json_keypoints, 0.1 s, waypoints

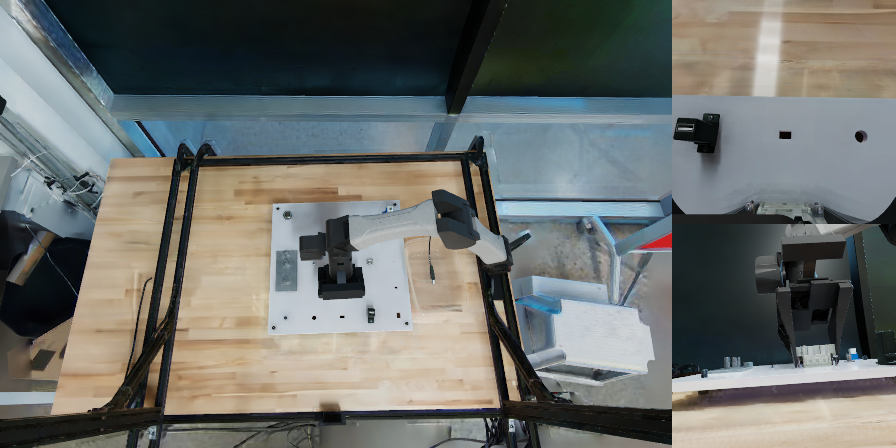R 427 67 43, -3 56 -83, 100 4 -1, 61. Camera 439 317 1078, 0 -39 -92, -100 2 -1
{"arm": {"points": [431.1, -0.4, 141.7, 387.0, 65.6, 43.1, 467.9, 68.5, 42.0]}}

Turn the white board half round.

{"arm": {"points": [442.7, -2.4, 171.0, 425.7, 68.8, 73.7, 467.0, 69.8, 75.9]}}
